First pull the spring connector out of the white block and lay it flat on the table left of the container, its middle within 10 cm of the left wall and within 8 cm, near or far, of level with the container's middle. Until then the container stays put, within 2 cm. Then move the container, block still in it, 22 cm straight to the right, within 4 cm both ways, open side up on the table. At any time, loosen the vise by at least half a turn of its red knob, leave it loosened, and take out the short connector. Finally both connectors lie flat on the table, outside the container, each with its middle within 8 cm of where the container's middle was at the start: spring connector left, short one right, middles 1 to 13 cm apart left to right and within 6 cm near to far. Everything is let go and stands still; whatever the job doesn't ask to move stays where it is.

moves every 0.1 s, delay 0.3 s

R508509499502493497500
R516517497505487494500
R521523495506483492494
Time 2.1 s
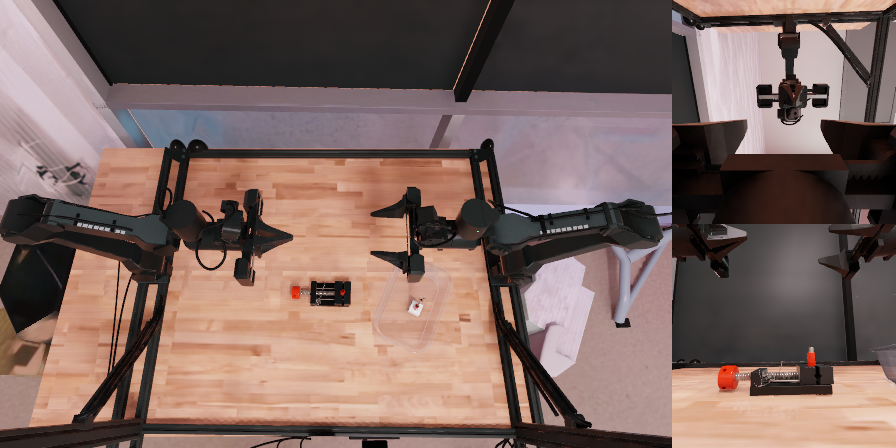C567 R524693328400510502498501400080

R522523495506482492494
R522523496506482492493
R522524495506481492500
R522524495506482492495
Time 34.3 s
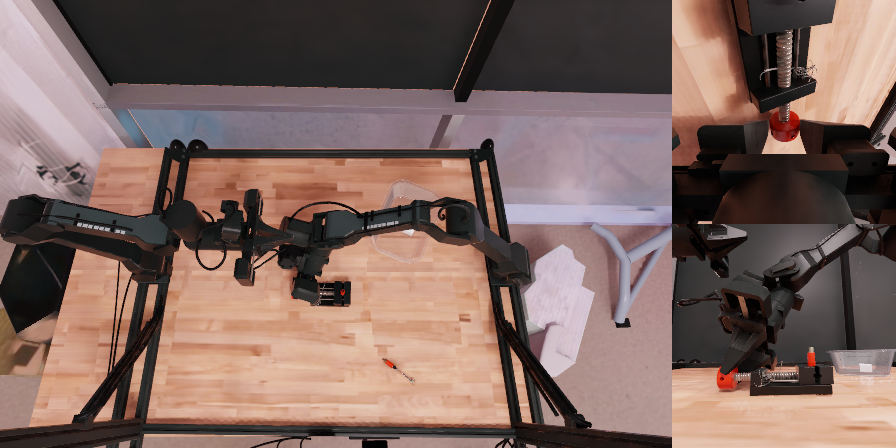C567 R484757313462580452500449414036

R499499501521501500500
R500499500521501500500
R499499501521501500500
R500500501521500500500
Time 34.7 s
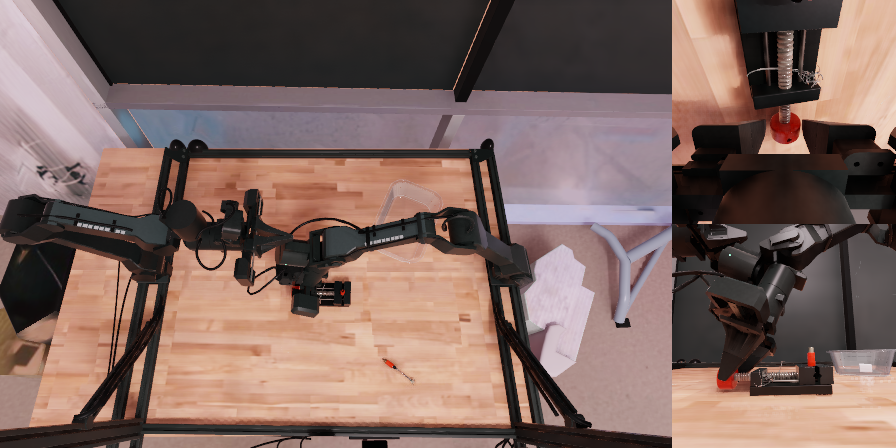C567 R484757314464591479500477403039

R500499501521500500500
R500499501521501500500
R500499501521501500500
R500499501521500500500
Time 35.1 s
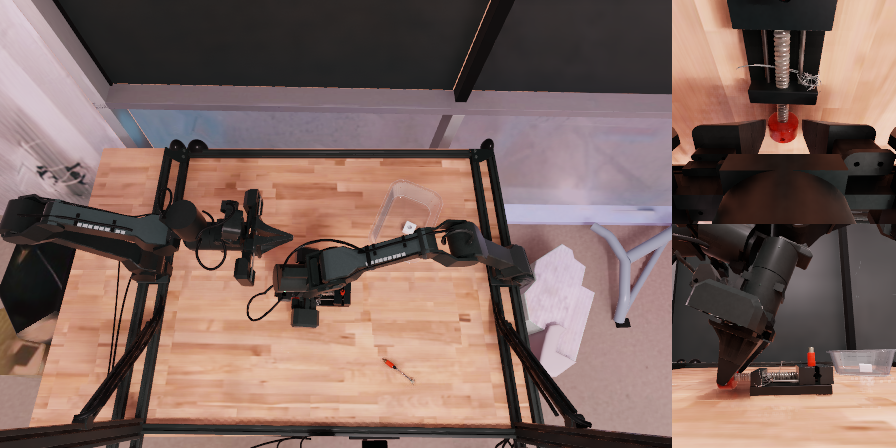C567 R484757314465593506500506400039

R499499501521500500500
R499498500521501500500
R500498501521501500500
R500498499512500500473
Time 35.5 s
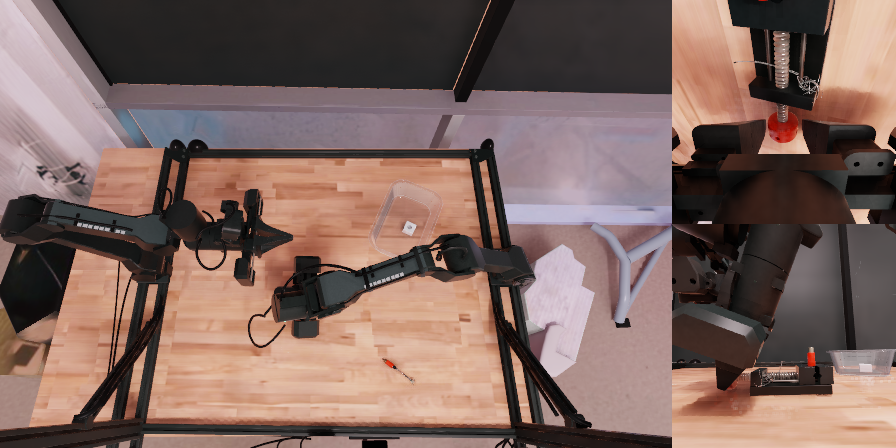C567 R484756314465588533501535406039

R500500500504500500473
R499500500499500501481
R499500500499500500481
R499500499500500500481
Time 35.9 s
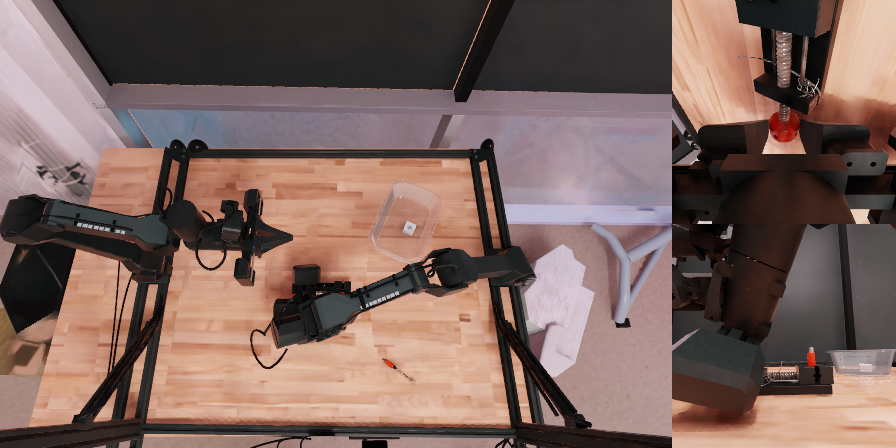C567 R485756314466578552502556417032

R499501499491500500490
R499501499483500501490
R499501500478500501490
R499501499478500500490
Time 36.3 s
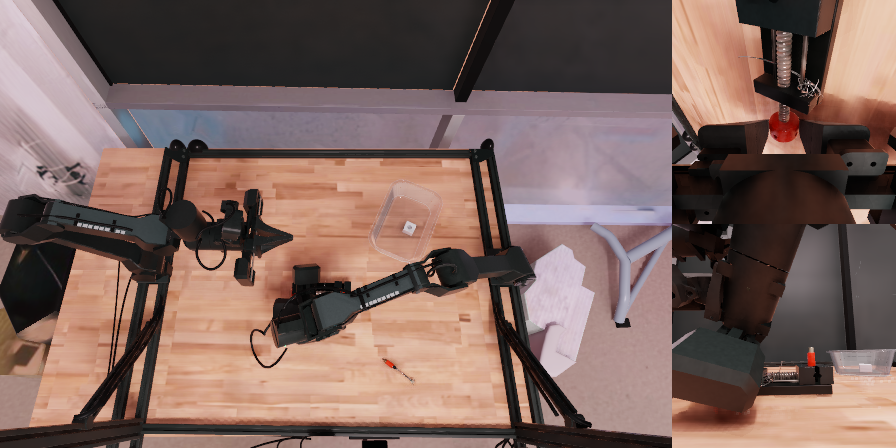C567 R485756314466579551502554416032

R499501498478500500490
R499501499478500501490
R500501498478499501490
R499501500479499500490
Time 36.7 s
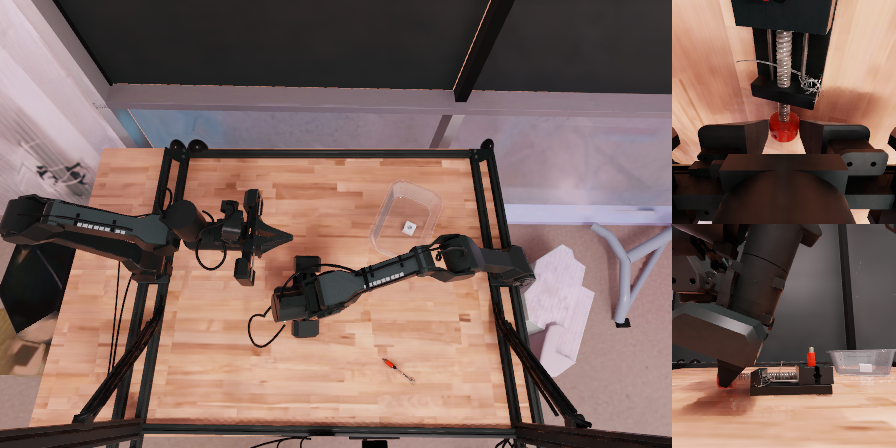C567 R484756314466590527501529404032

R499500498479500500490
R499500499478500500490
R500500499478500501490
R500502499478499500490
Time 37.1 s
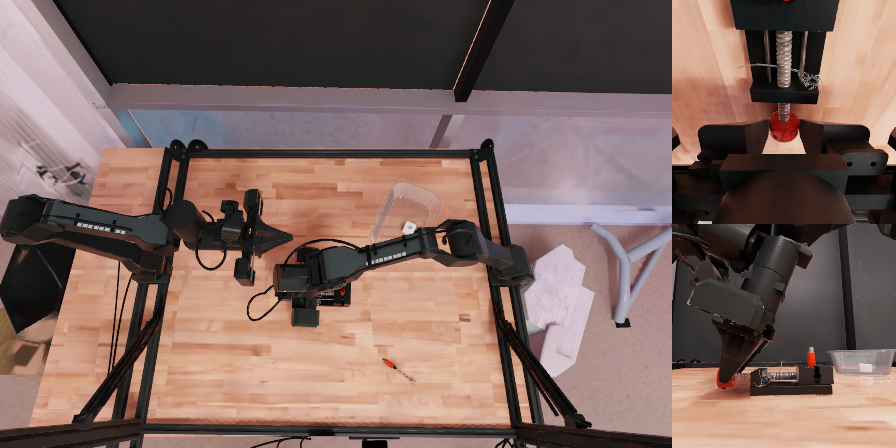C567 R484757314464593500500500400032

R500501499479499500490
R499500499479499500490
R500501499479500500490
R500500499478500500490
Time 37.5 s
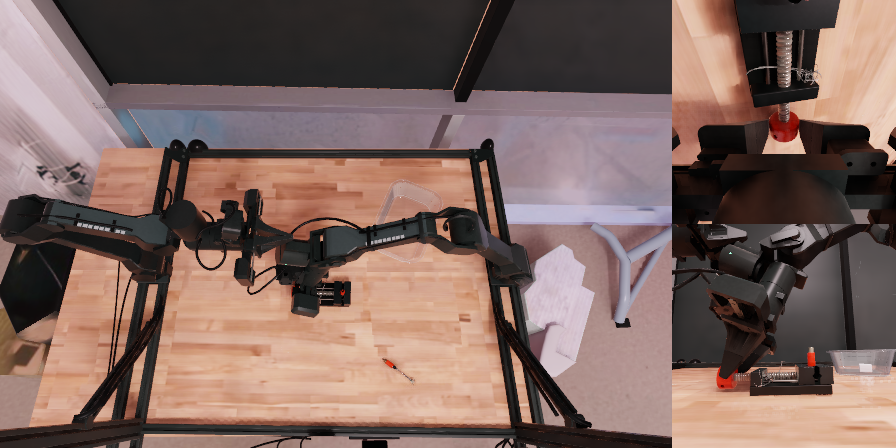C567 R484757313463589472500470405032

R500500499487500501490
R500500499496500500490
hold
hold
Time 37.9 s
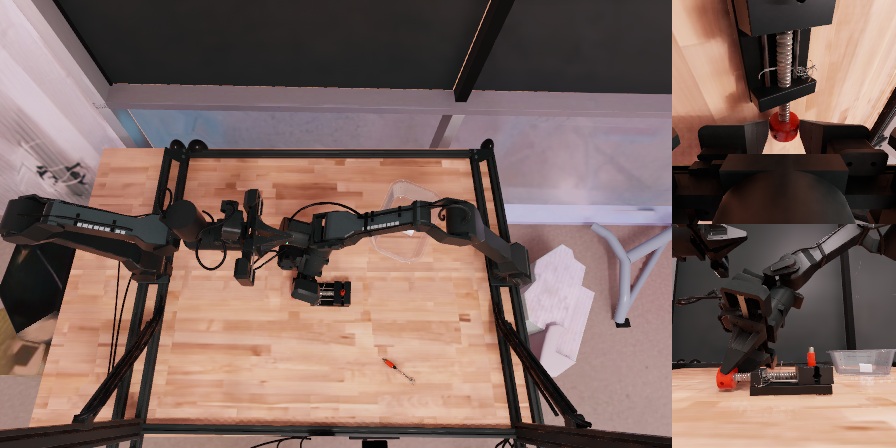C567 R484757313462577449500444417032

hold
hold
R500501500499500500514
R500501499499500500508
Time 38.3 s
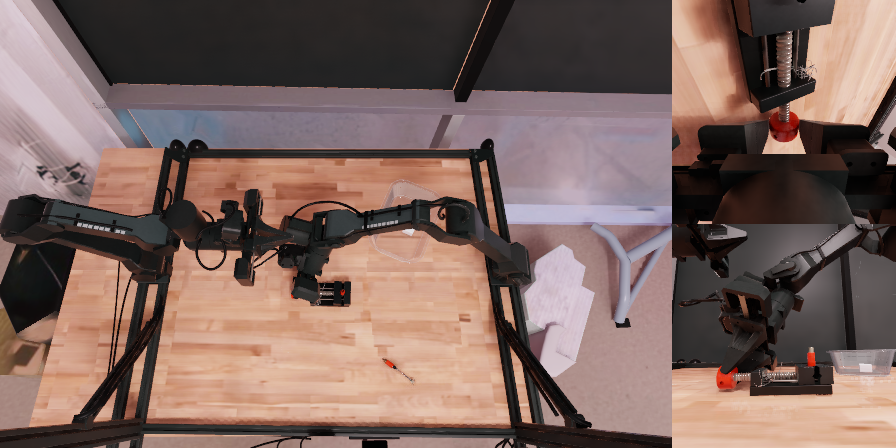C567 R484757313462576448500444417032

R499500500500500500506
hold
hold
hold
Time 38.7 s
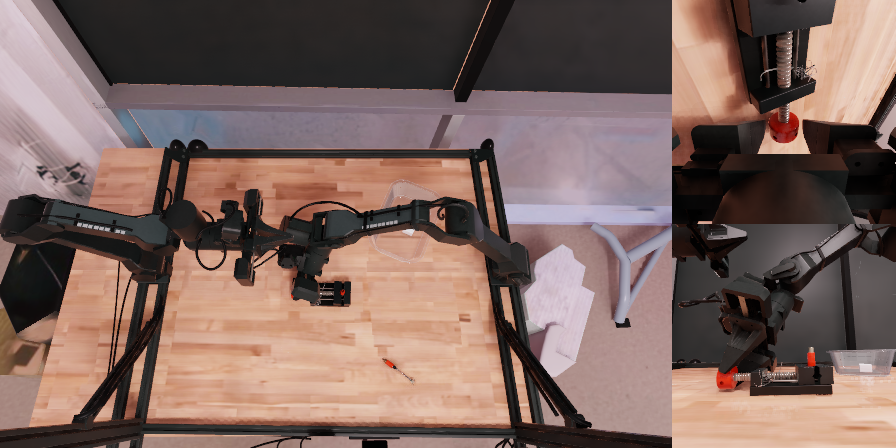C567 R484757313462576447500443418040

R505491504
R511482509
R512482508505505504500
R509485503509510508500
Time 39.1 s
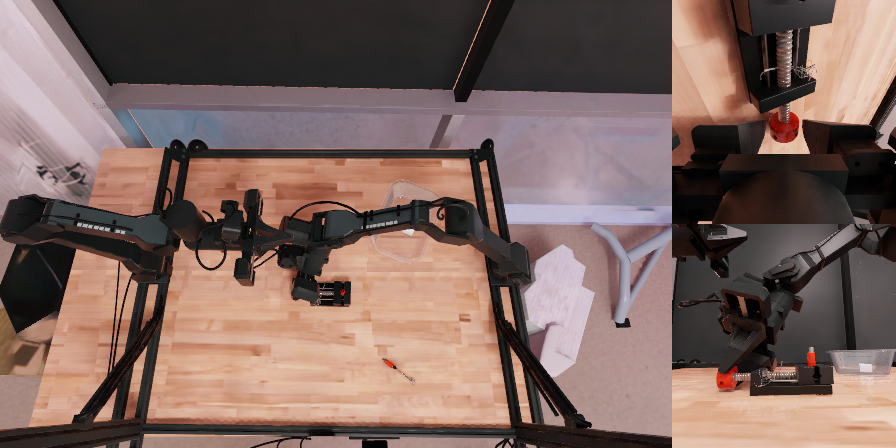C567 R484757313462576447500443418040

R509489499512513509500
R510489499512513509500
R511488499512513509500
R511488498512513509500
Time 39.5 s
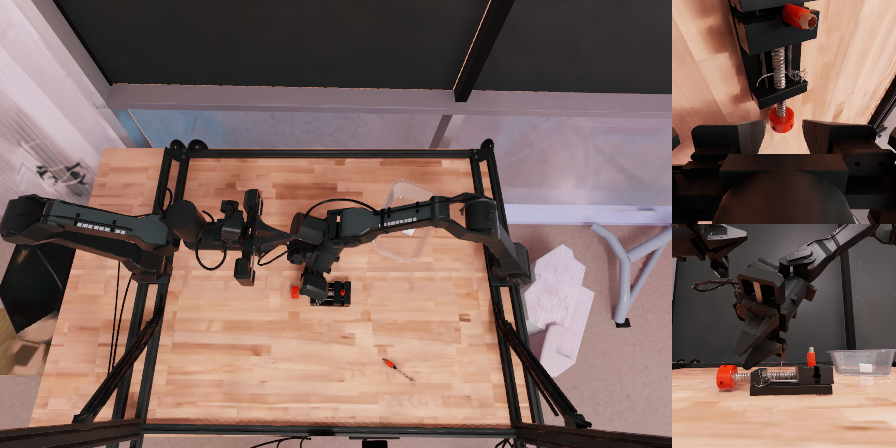C567 R489751315454578458496451413040

R511489498512514509500
R512489498513514510500
R513491499512514510500
R513492499512513509500
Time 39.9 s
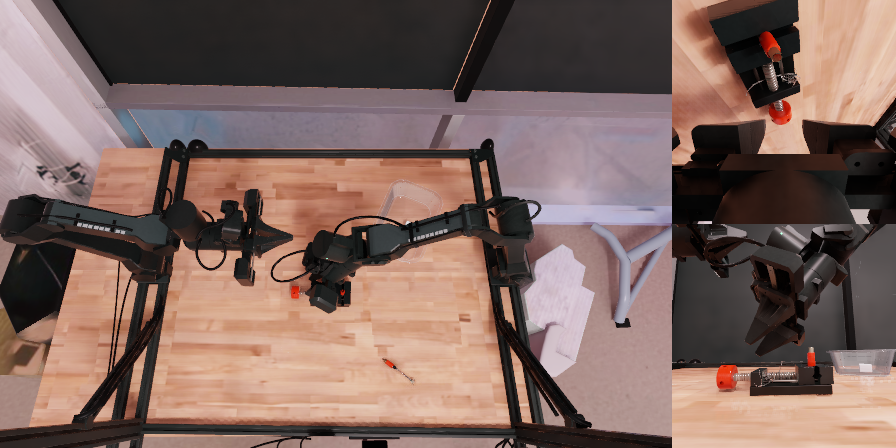C567 R493746314439577481486466407040

R514494500512513509500
R515496500513513509500
R516497500512514509500
R517499500512514509500
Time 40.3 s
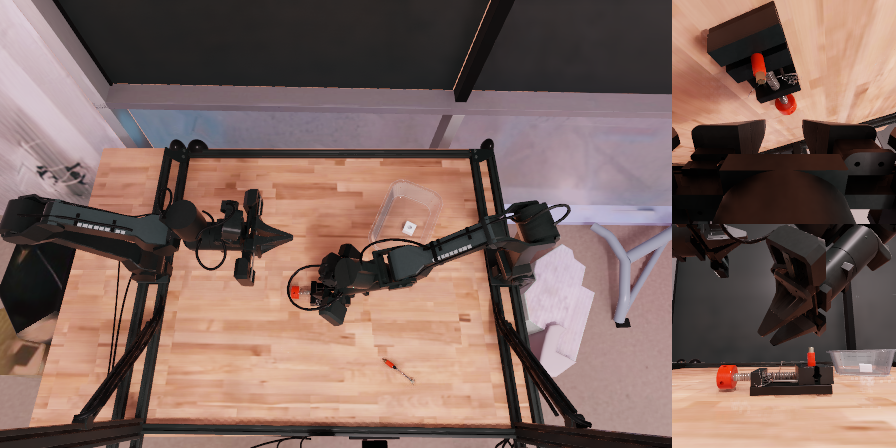C567 R498743313429570506472480406040

R516500500512513509500
R517502501513513509500
R516503501513513509500
R515504502512514509500
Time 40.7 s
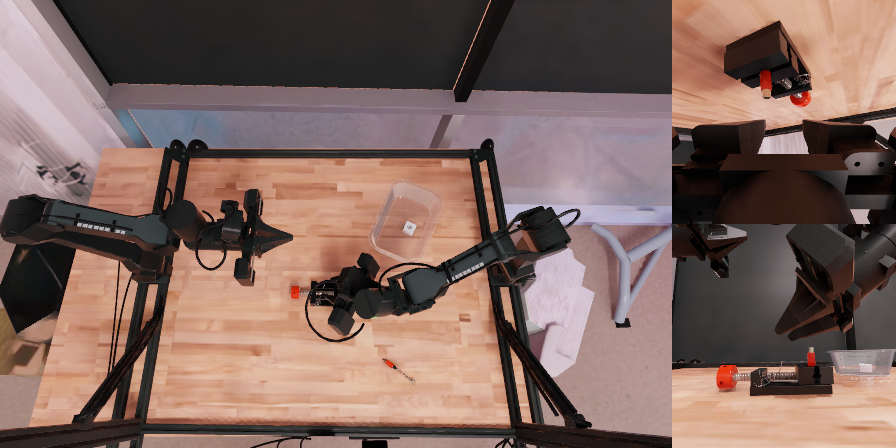C567 R505742313424557532457493410040

R511512501508509506500
R508520500504504503500
R504519501501501501493
R502515501500500501493
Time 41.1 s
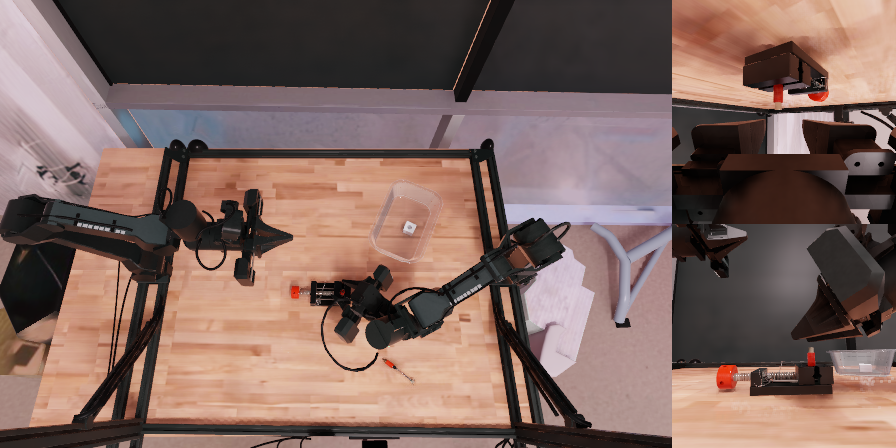C567 R511743313426541553443502418040

R500508500500500500463
R500503500500500500466
R499499499500500500479
R500500500500500500492
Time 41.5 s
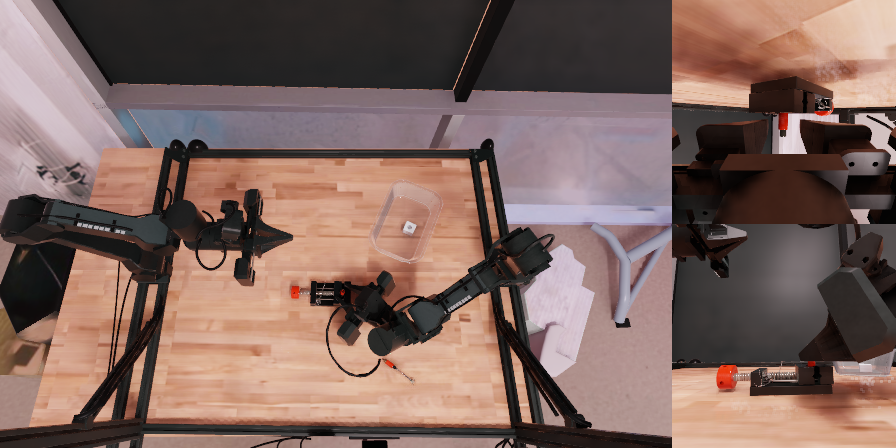C567 R512750313426538555441503419028

R500499500499500500492
R499499500499500500492
R500492500
R499483500
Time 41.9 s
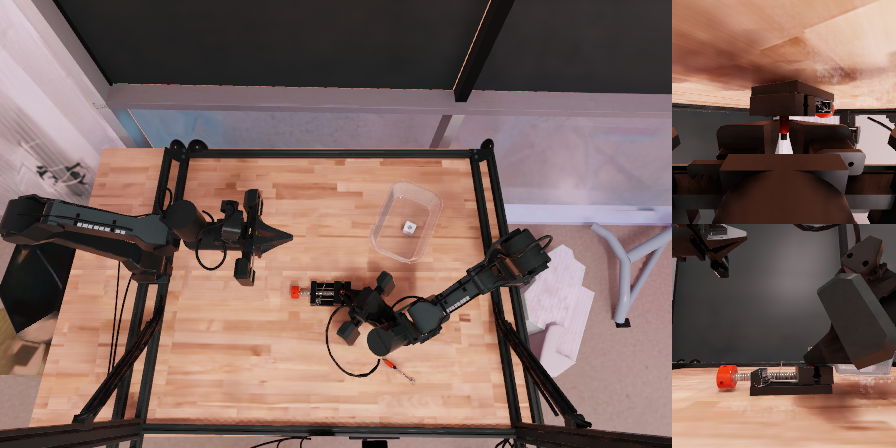C567 R512750313426538556441504419009

R500477500
R500473500
R500483500
R499494500
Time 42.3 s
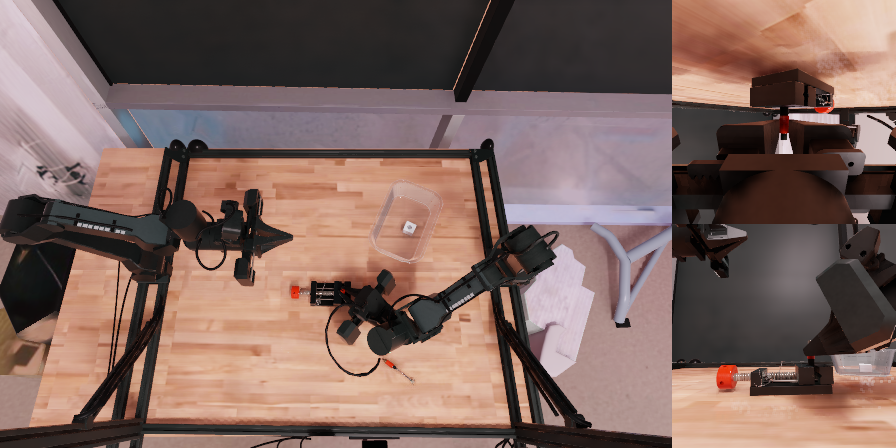C567 R512746313427539555441504419009

hold
hold
hold
hold
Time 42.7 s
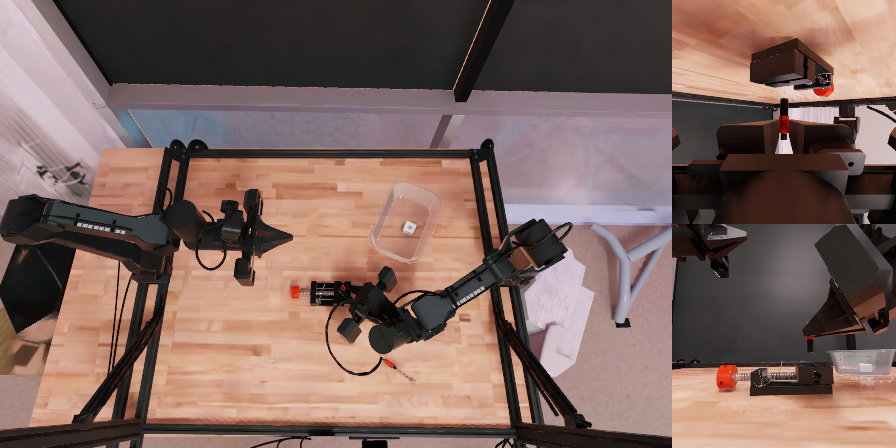C567 R512741313426539555441503419009

R507500500498497494492
R515501499496495486492
R519501499494494482492
R519502499494494482492
R518501498494493483492
R518500498494493483492
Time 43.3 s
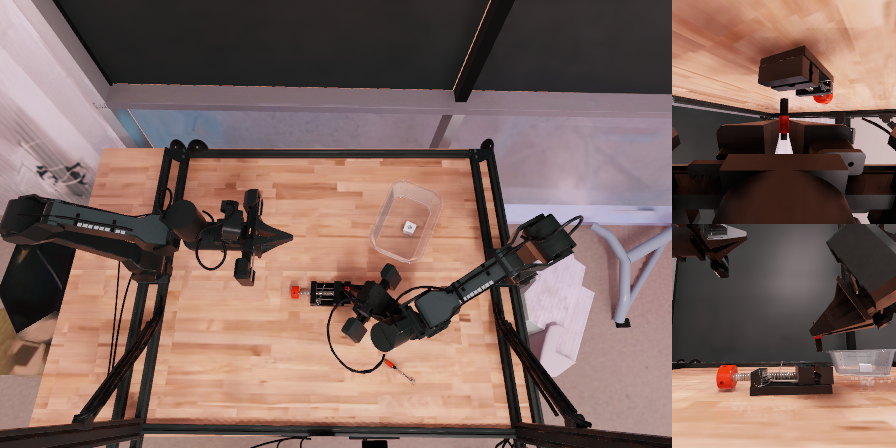C567 R516741313429550551445507417009

R519500499494494483492
R519501499495494482492
R519501499495493482492
R519501499494493483492
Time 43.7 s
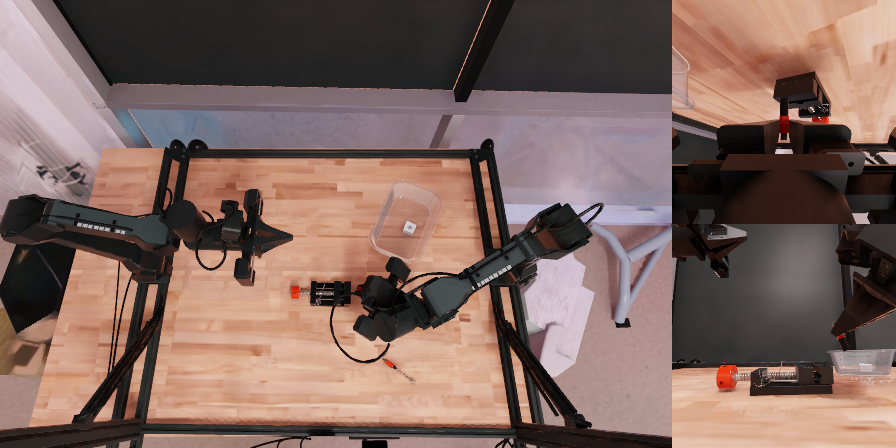C567 R523741312440570539455511412009

R519502498494493483492
R518502498494494482492
R518503499494494482492
R518504499494493482492
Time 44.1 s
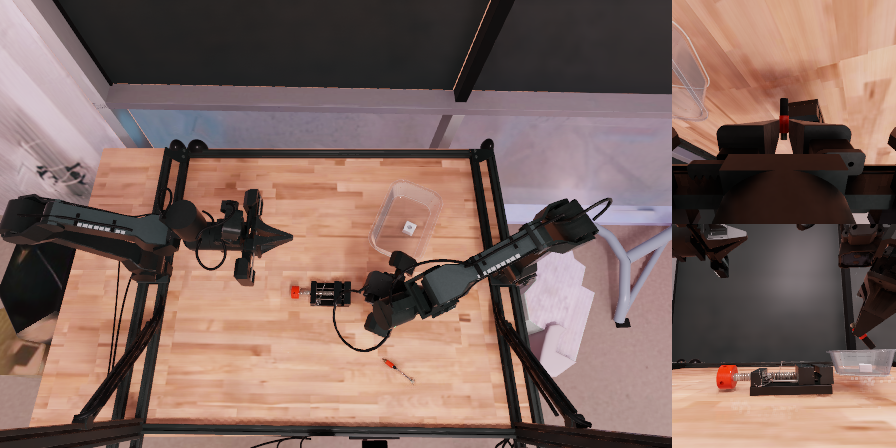C567 R531742312456585528466513407009

R518505499494493482492
R517505499494493482492
R516507498494494482492
R515509498494494483492
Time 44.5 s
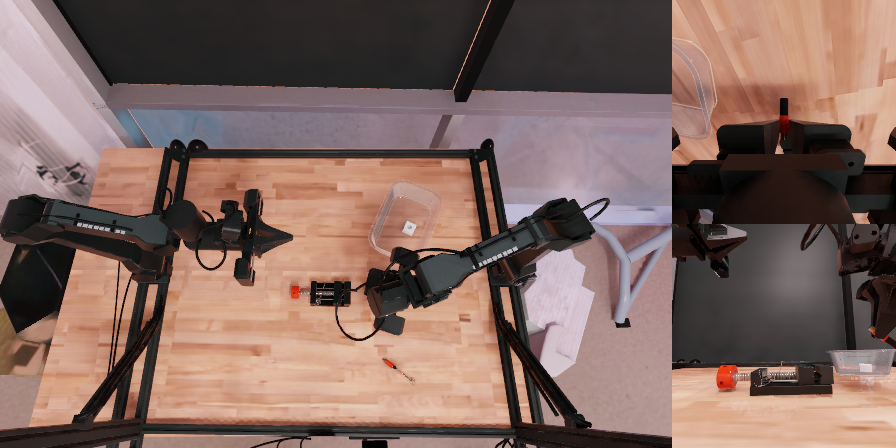C567 R538743311477596517477512403009

R514511498494494483492
R513512499494493482492
R512515500495493482492
R510516499494493482492
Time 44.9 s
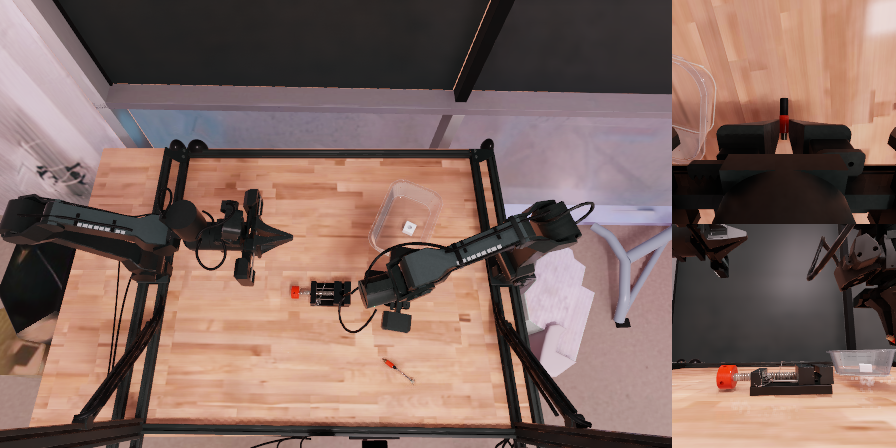C567 R544746310500600507487507401009

R509515499494494484492
R507513499495495486492
R505510500497497490492
R502509499498498495492
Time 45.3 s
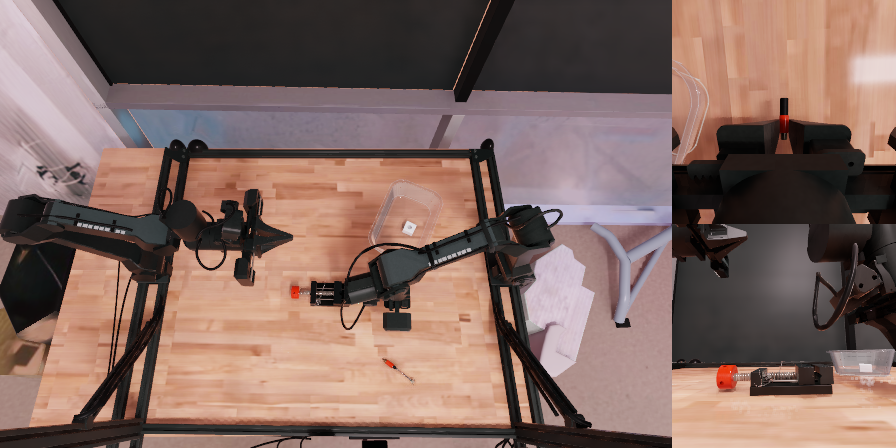C567 R548752310523597500498501400009

R501508499
R501507500
R501506500
R501506500
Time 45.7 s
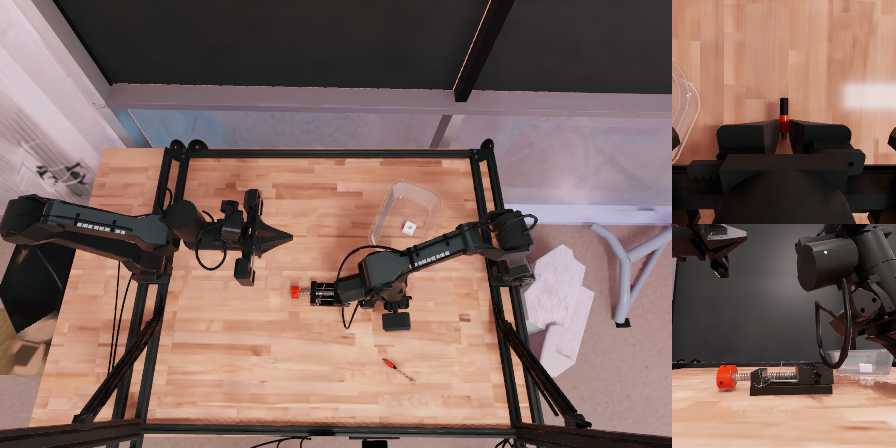C567 R550756310534594497501497400009

R501506500
R501506500
R501504500
hold
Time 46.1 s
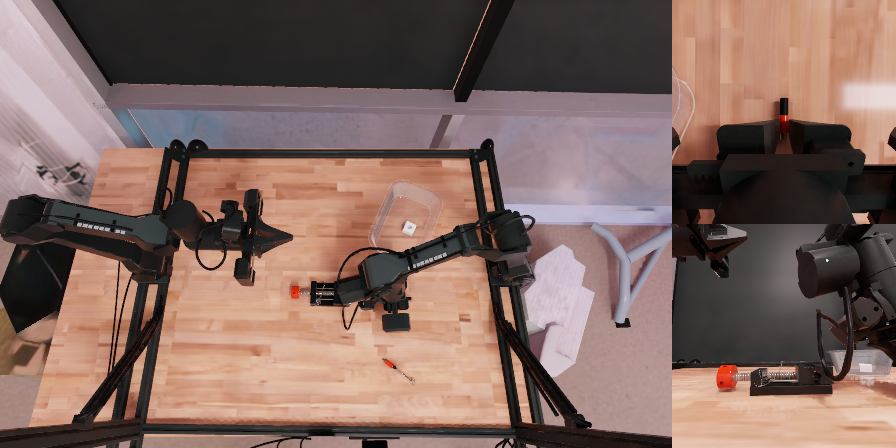C567 R550758310534594497502497400009

hold
hold
R500500500500500500514
R501500500500500500513
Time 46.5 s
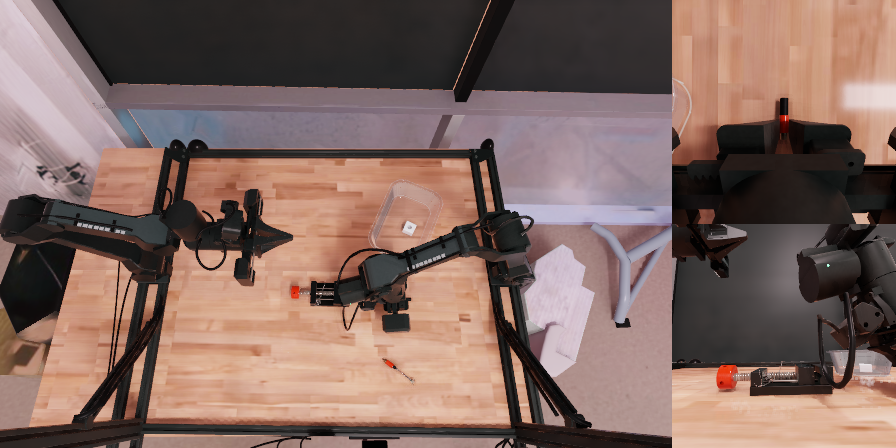C567 R551760310534594497502497400009

R500500500500500500511
hold
hold
hold
hold
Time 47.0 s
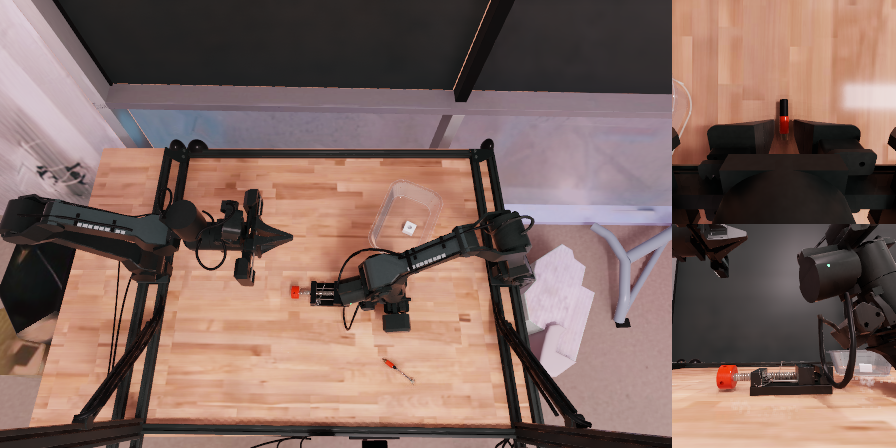C567 R551760310534594497502497400021

R498486497500502501509
R498473494501504502509
R496472482502509505517
R494478472502514508513
R496486476501512506508
R495493475501511506512
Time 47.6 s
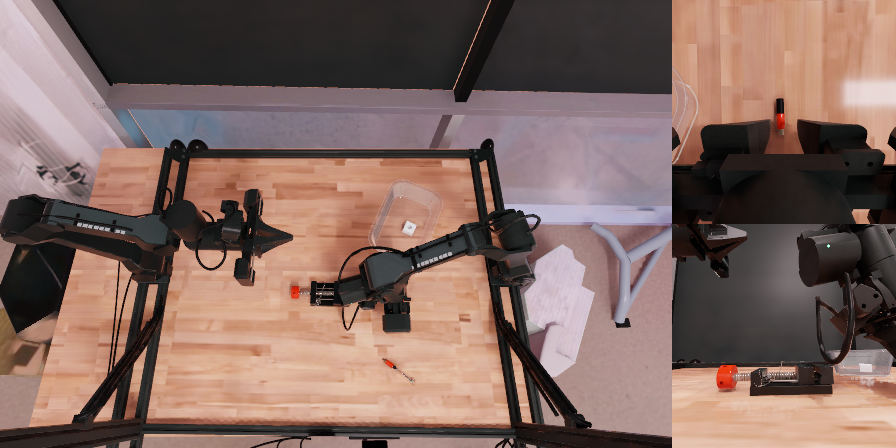C567 R550753308533594497498498400031

R494498470502511506511
R494498468502511506506
R493498468501512506511
R493499466502513507511
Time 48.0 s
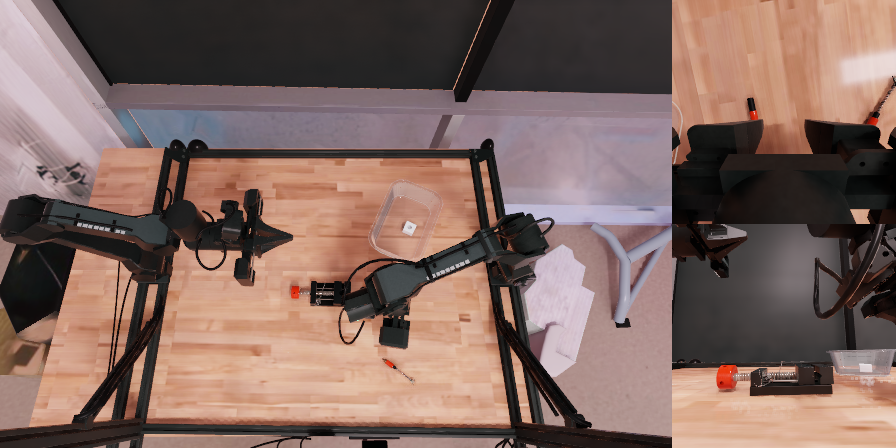C567 R548749297524597495482500402048

R495498468502512506507
R494500473501511506511
R494502477501510506510
R496502479501509505507
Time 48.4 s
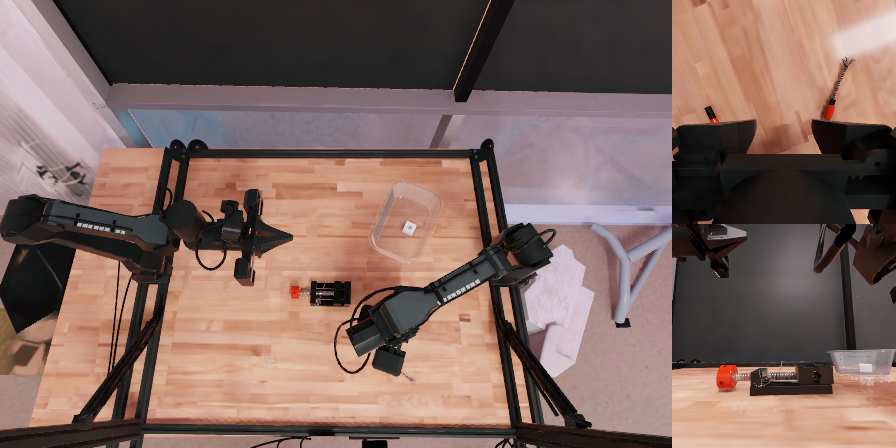C567 R545748284514599495465500406060

R496501483501507504500
R497501490501505502500
R499505495501504502500
R499507496501504502500
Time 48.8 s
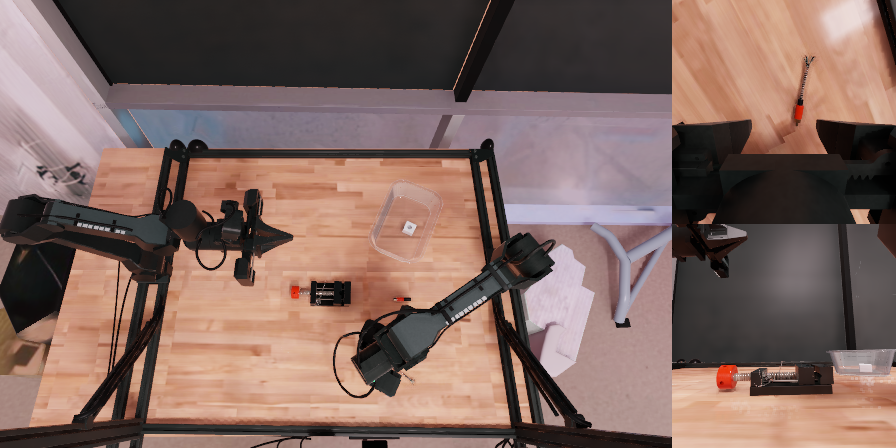C567 R543749275506600495454499411071

R499508497501504502500
R499505497500503502500
R500505498500503502500
R500505498500503502500
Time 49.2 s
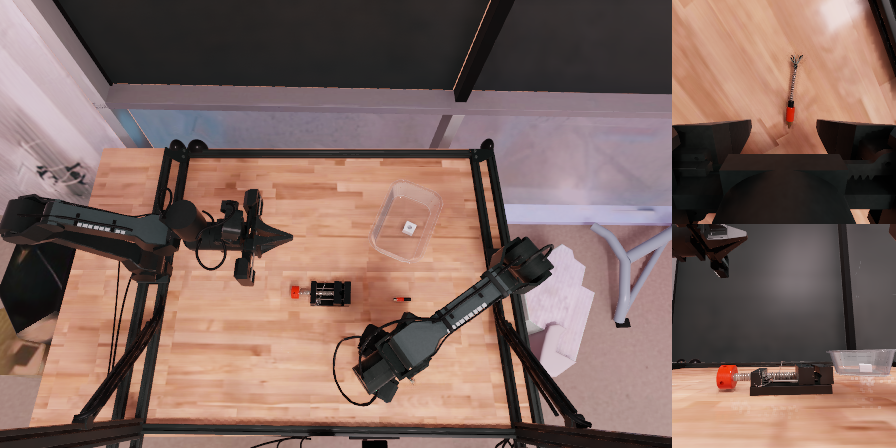C567 R543751272503600497449499414071

R500505497501503501500
R499504498500503501500
R499502499
hold
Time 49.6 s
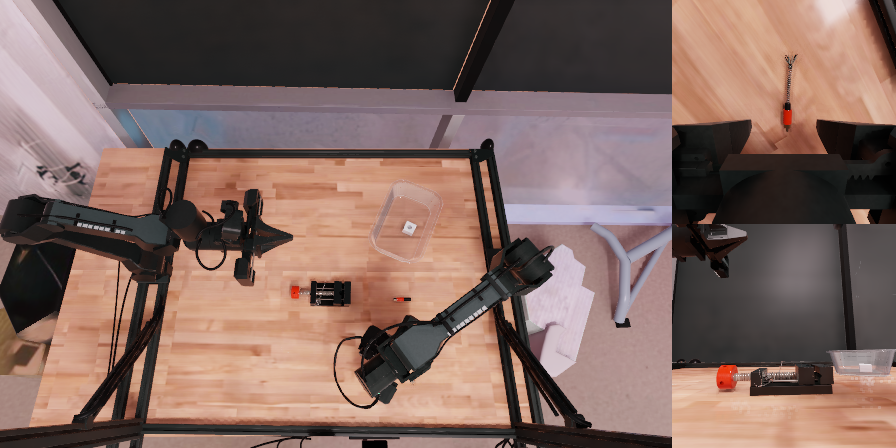C567 R542753271501600497445498417071

hold
hold
hold
R501508501
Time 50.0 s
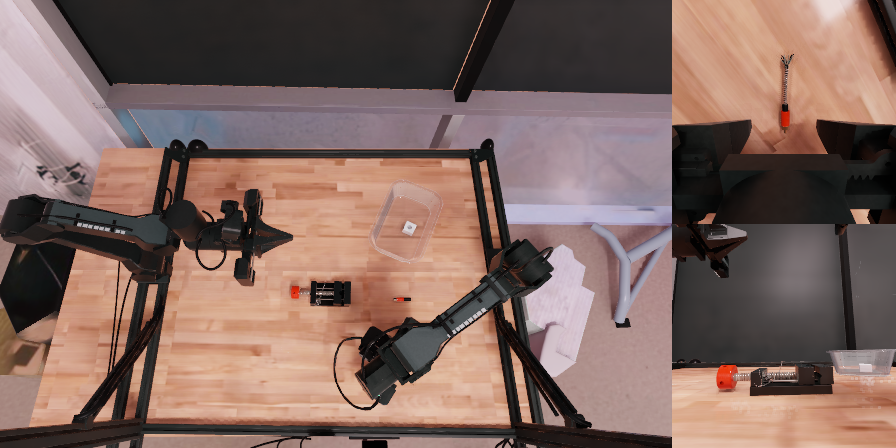C567 R542754271500600497443498418071

R503517501
R502513501
R501509500501499500500
R500507500
R500505500500500500460
R500502500500500501460
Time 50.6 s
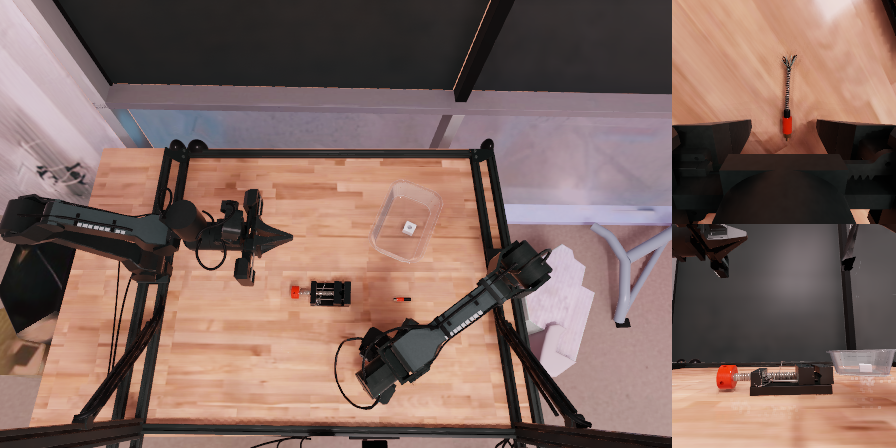C567 R543759271500600497443498418071

R500500500500500501460
R501501500500500500461
R500500500500500500473
R500500500500500500489
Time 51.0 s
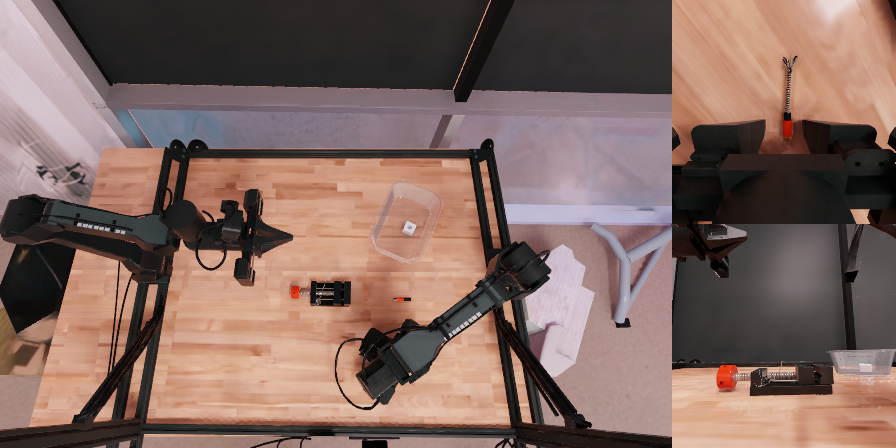C567 R543760271500600498443498418034

R500500501500500500491
R500500500500500500491
R500501500500500500491
R500494500
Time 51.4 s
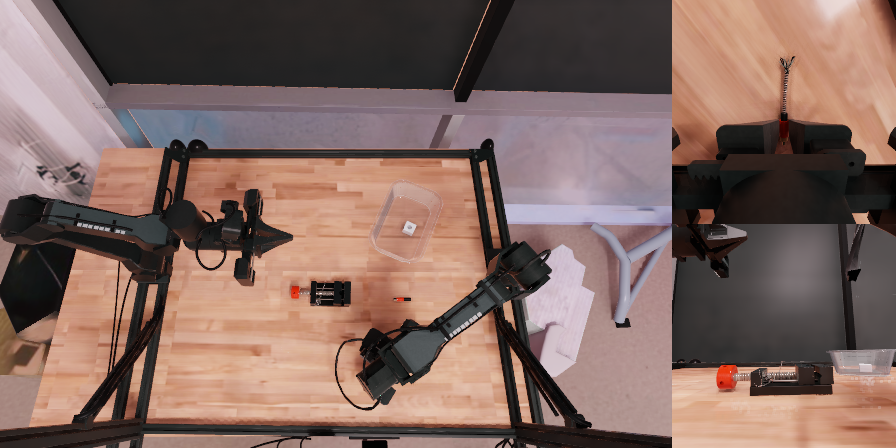C567 R543760271499600498443498418010

R500487500
R499484500
R500486500
R500492500
R500497500
hold
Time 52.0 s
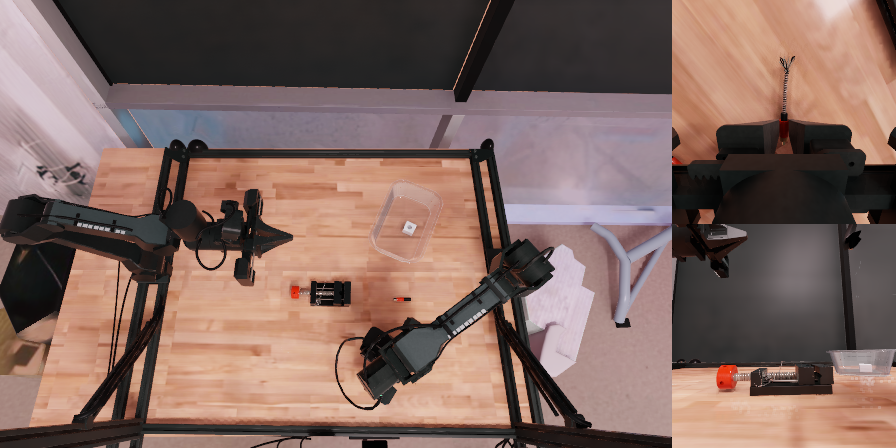C567 R543756271499600498443498418010

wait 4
R503500509500493500491
R506500518501486500491
R508500523501482499491
R508500523500481499491
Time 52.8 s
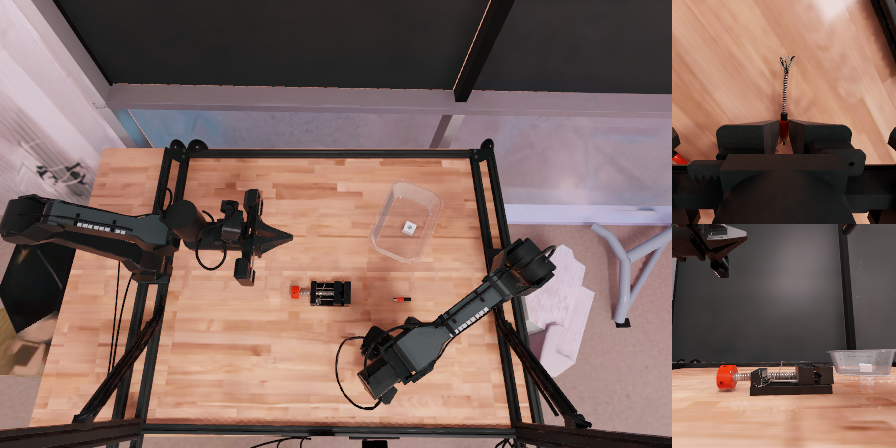C567 R543754272499600498444498417010

R507501524500481500491
R508501524500481500491
R508500524500481500491
R508500524501481500491
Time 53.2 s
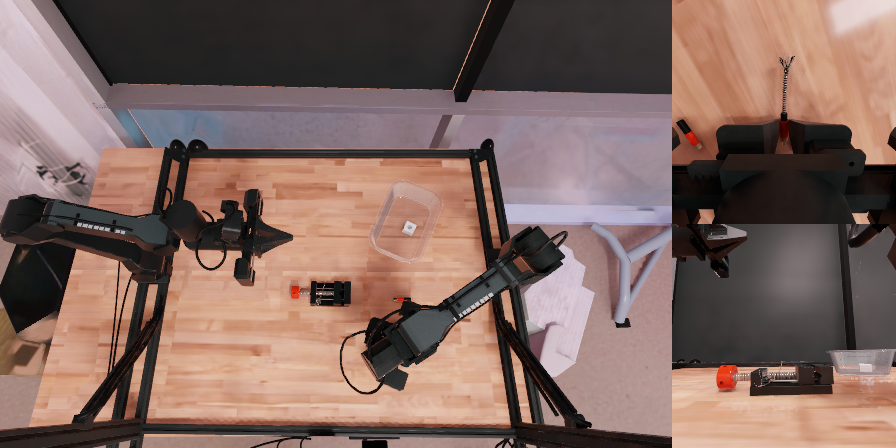C567 R546754280501600498466498406010

R507502521500482500491
R507505519500483500491
R504512512500490500491
R501517506500497500491
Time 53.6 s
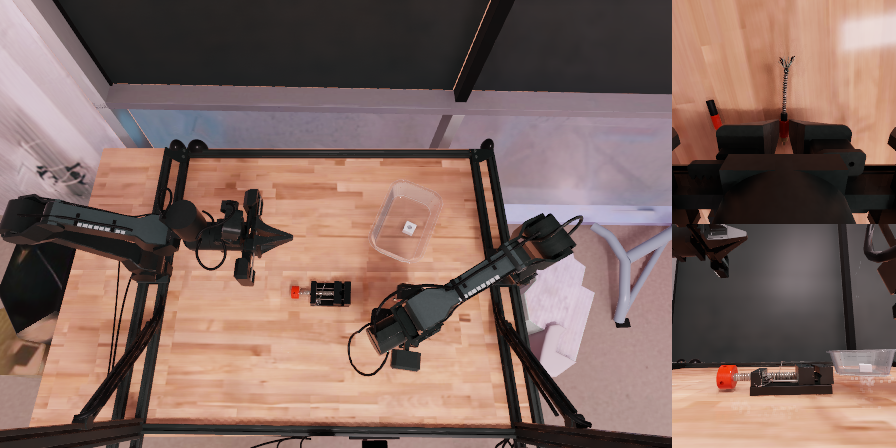C567 R549754290502600498491498400010

R500513501
R500508500
R500502500500500500514
R500501500500500500512
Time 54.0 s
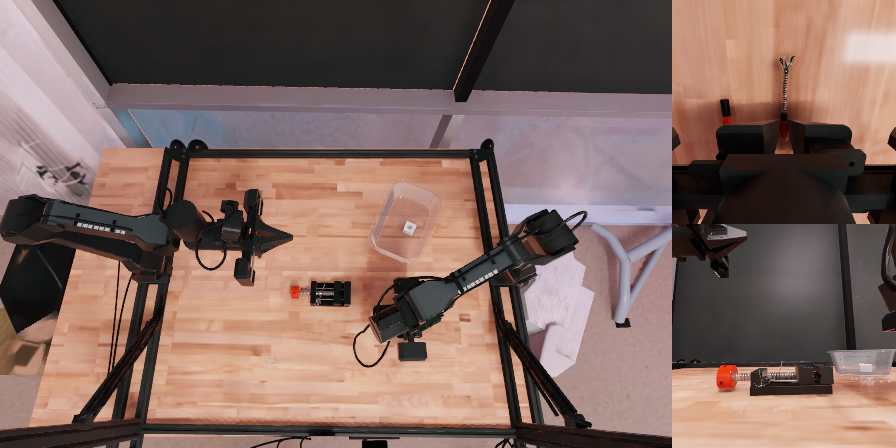C567 R551759294502600498503498400010

R500500500500500500510
hold
hold
hold
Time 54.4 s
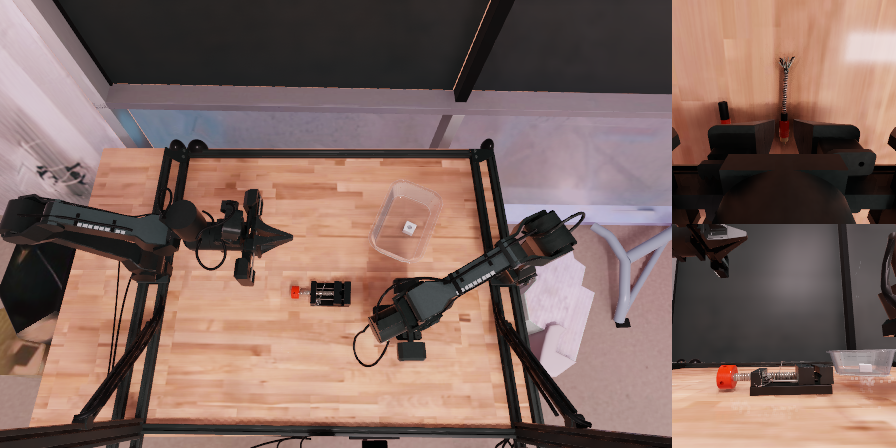C567 R551760294502600498503498400020

R499488500500500500507
R499476500500500500507
R500462499500500500525
R501454500500500500522
R500459500500500501525
R500469500500500500514
